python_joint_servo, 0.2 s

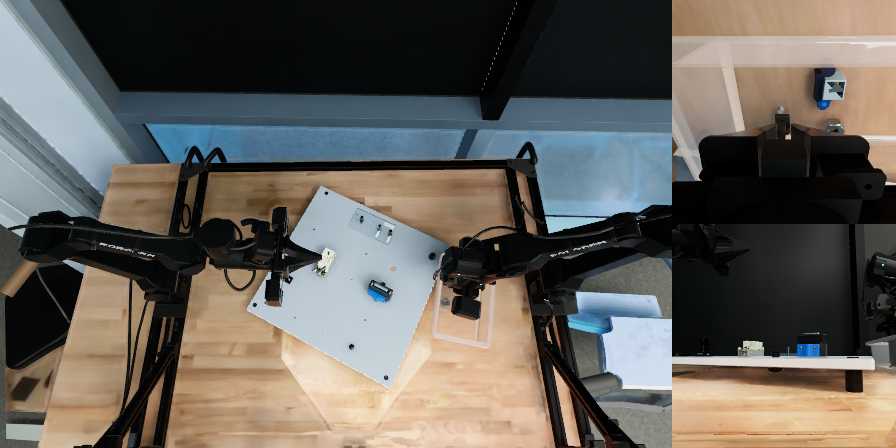R joints -1 70 28 -33 4 10, 215 -15 26, 27 -7 -96, 21 98 -2, 11. Camera 480 311 1054, 2 -43 -90, -100 -1 -2
arm.servo_j([-0.016, 1.215, 0.494, -0.578, 0.068, 0.178])
arm.gripper.move(0.011)

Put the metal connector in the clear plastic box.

arm.servo_j([-0.016, 1.227, 0.480, -0.554, 0.069, 0.179])
arm.gripper.move(0.000)
